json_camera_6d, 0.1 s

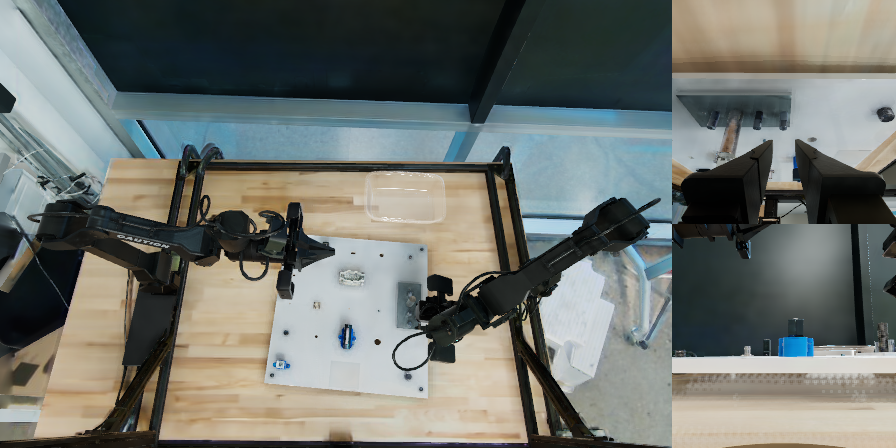R 196 231 966, -49 32 81, -8 91 -41, 20. Camera 1059, 1 -42 -91
{"arm": {"position": [0.196, 0.231, 0.966], "rotation": [0.867, 0.271, 0.419, -0.085, 0.908, -0.411], "gripper": 0.020}}

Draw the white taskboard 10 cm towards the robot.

{"arm": {"position": [0.197, 0.231, 0.967], "rotation": [0.869, 0.266, 0.418, -0.079, 0.908, -0.412], "gripper": 0.020}}
